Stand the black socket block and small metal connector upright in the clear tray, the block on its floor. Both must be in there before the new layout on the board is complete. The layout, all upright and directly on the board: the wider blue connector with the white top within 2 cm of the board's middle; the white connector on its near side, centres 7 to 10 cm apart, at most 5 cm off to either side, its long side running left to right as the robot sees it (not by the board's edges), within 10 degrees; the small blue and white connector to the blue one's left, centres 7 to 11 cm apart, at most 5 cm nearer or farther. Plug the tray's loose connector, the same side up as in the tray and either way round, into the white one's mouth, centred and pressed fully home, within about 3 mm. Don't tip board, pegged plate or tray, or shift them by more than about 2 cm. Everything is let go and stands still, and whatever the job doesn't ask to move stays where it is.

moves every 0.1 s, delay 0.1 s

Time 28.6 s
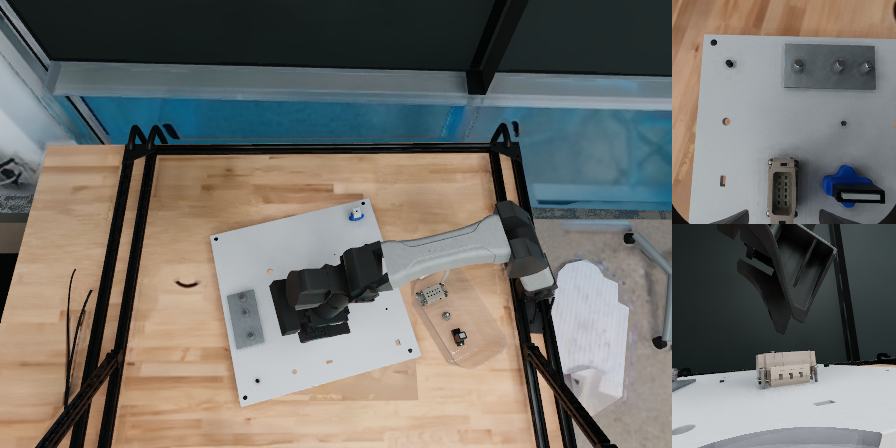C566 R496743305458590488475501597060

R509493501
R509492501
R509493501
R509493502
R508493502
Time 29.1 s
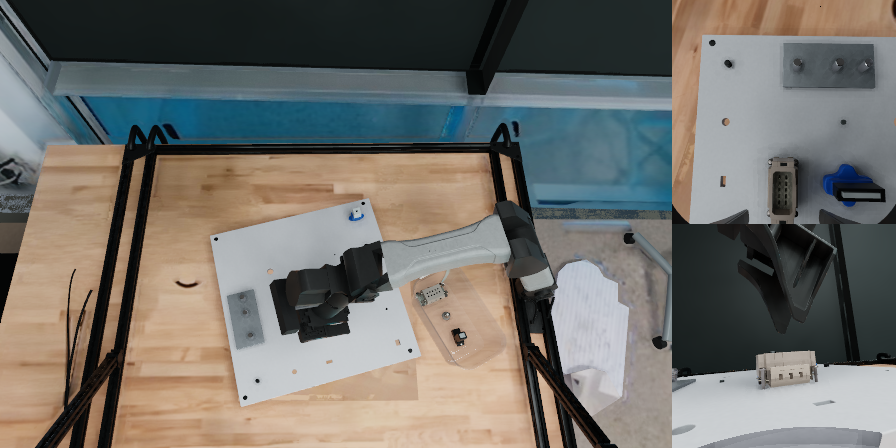C566 R496743305458590488476501597060

R507492502
R504493501
R502496500
hold
R500502500
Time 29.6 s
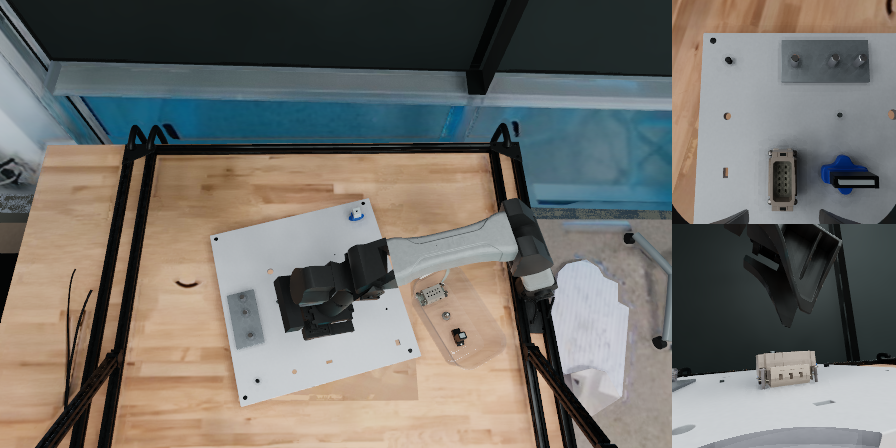C566 R498740305459590489477501597060

R500502499
R500502499
R499502500
R499502500
R499502499
R499502499
hold
R499502500
R494510497501501499500
R489518494501501497500
R484528493501501496500
R479537492501501496500
R486536496501500495500
R490530499501500495500
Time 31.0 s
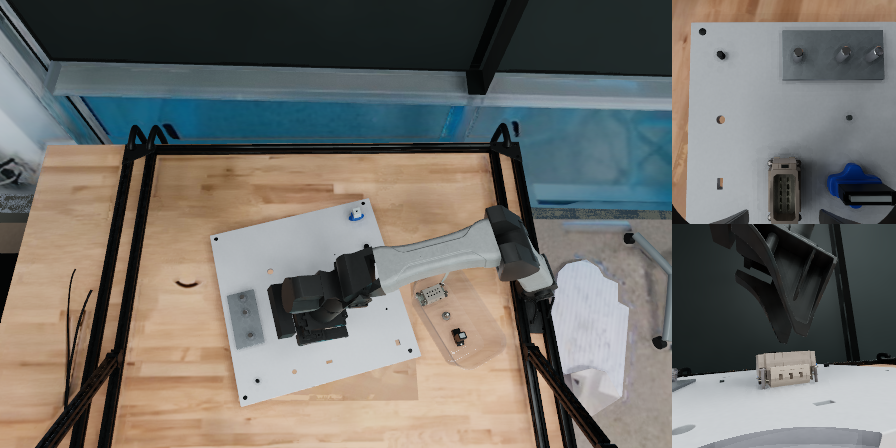C566 R496748304464593491478501597060

R490515499
R489506498
R489502499
R490502499
R491503499
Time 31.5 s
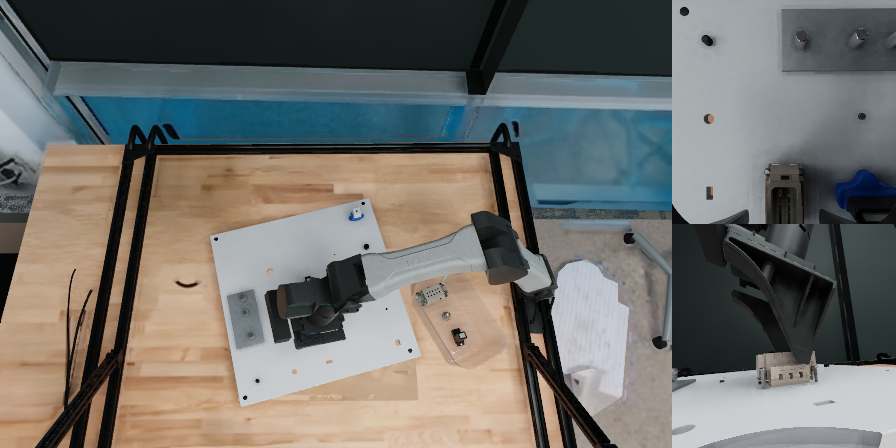C566 R496753304467594491478501598060

R491504499
R493504499
R496504500
R497502500
R497500500
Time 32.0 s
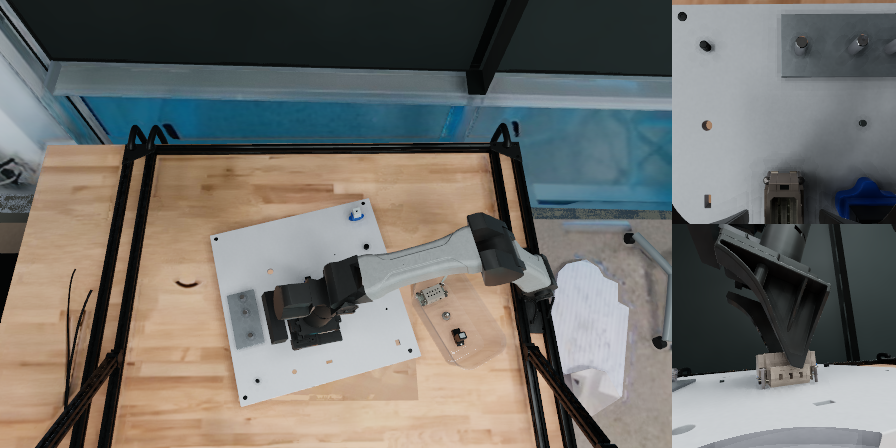C566 R494754304467594491478501598060

R498499499
hold
hold
R499499500500499501460
R499500500500499501460
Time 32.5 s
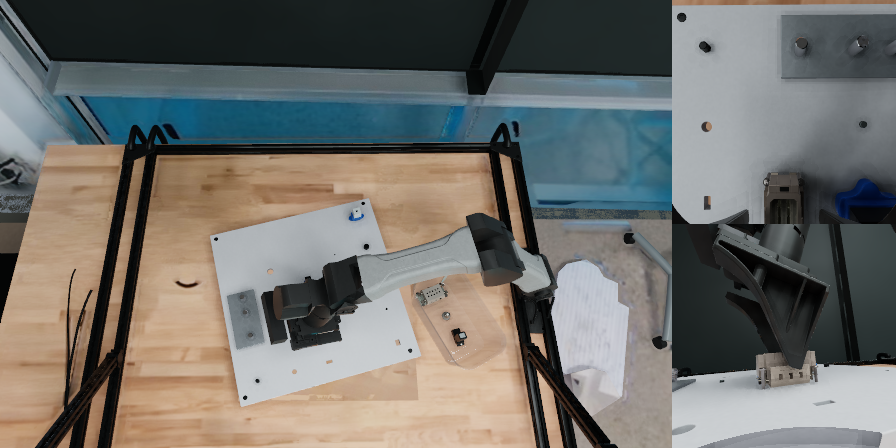C566 R494754304467594491478501598053

R499499499500500501460
R499500499500500501471
R499500500500500501471
R499499500500500501471
R501487501499500503490
